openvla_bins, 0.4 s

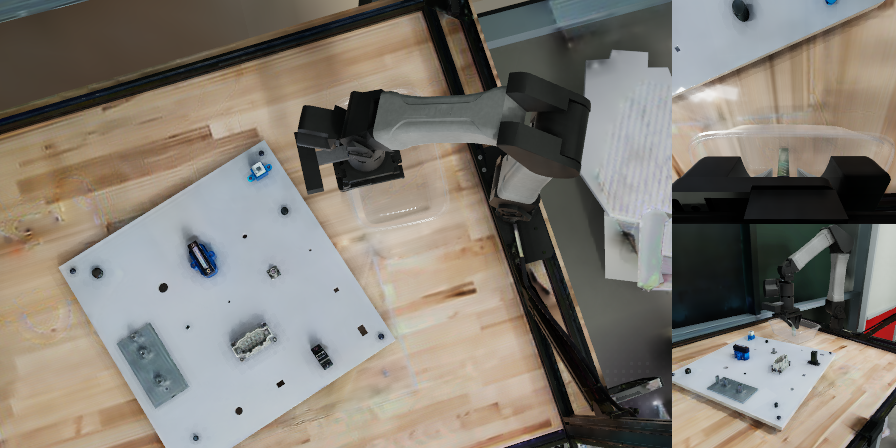R 89 -98 1445, 3 19 98, -22 -96 19, 36. Camera 1451, 0 -19 -98

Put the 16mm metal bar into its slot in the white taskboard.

128 126 128 129 128 128 126
